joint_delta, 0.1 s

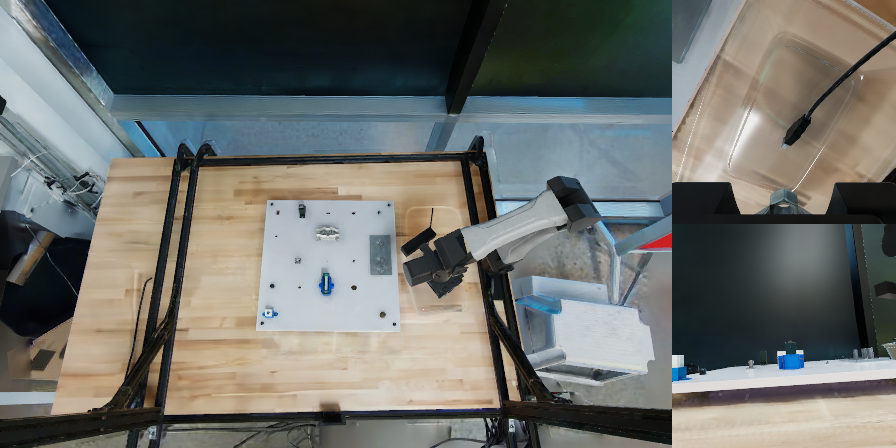R joints 17 77 49 -65 0 73, 160 91 67, -6 -2 -100, -83 -55 6, 20. Camera 439 317 1078, 0 -39 -92, -100 2 -1

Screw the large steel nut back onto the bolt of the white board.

R512527599466504392480
